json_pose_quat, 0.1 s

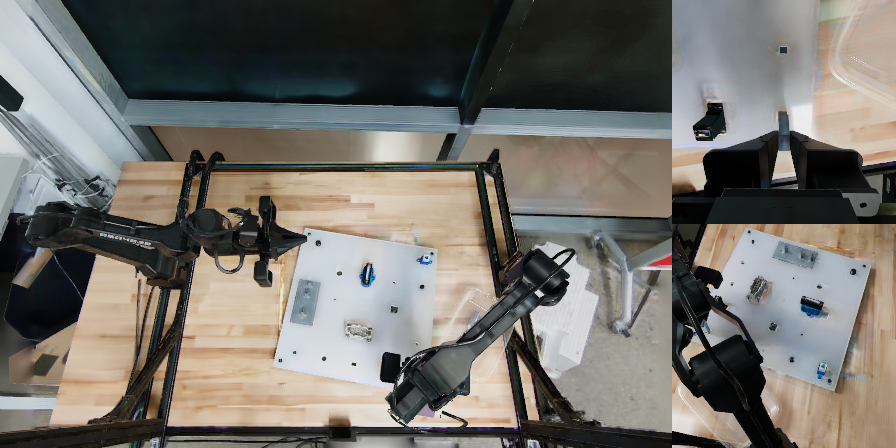R 280 245 87, -4 -4 -100, -99 16 3, 10. Camera 469 302 1031, 1 -42 -91, -100 -1 0
{"arm": {"position": [0.280, 0.245, 0.087], "rotation": [0.026, 0.650, -0.760, 0.002], "gripper": 0.010}}

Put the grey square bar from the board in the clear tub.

{"arm": {"position": [0.266, 0.237, 0.116], "rotation": [-0.012, 0.634, -0.773, -0.016], "gripper": 0.000}}
